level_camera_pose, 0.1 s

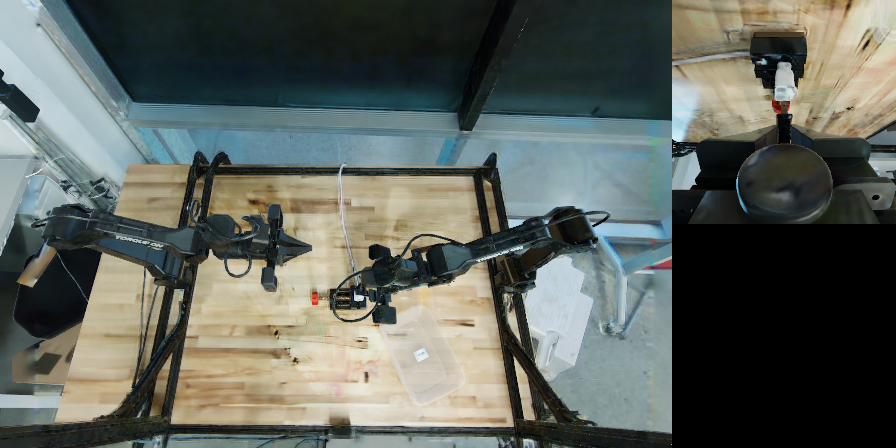R 63 924 248, -66 75 -1, 2 0 -100, 13. Camera 1045, 0 91 42, 100 0 0
R516731312434575499502500400013

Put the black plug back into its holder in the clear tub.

R518731310434575499502500400000
